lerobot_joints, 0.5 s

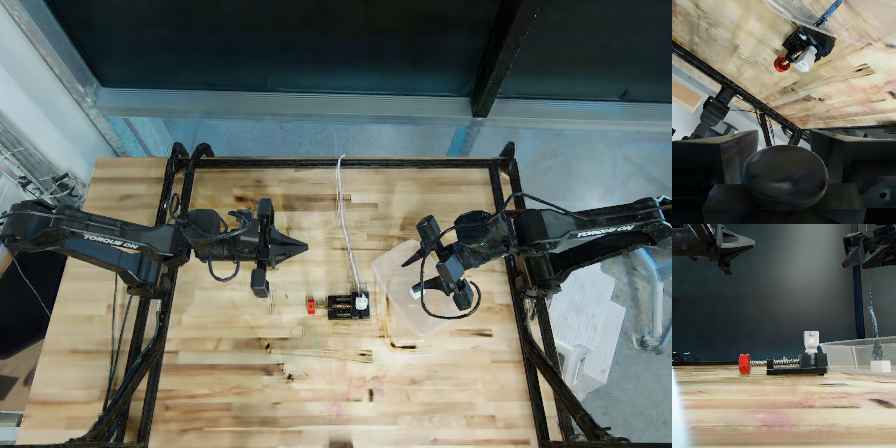R joints 4 58 44 -23 -5 -37, 322 37 215, 79 15 -59, -47 77 -44, 46. Camera 484 327 1049, -1 -44 -90, -100 0 1
{"j1.pos": 4.1, "j2.pos": 57.8, "j3.pos": 44.4, "j4.pos": -23.2, "j5.pos": -5.1, "j6.pos": -36.9, "grip.pos": 58}

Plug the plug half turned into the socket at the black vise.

{"j1.pos": 10.4, "j2.pos": 62.3, "j3.pos": 49.8, "j4.pos": -38.3, "j5.pos": 1.7, "j6.pos": -50.3, "grip.pos": 57}
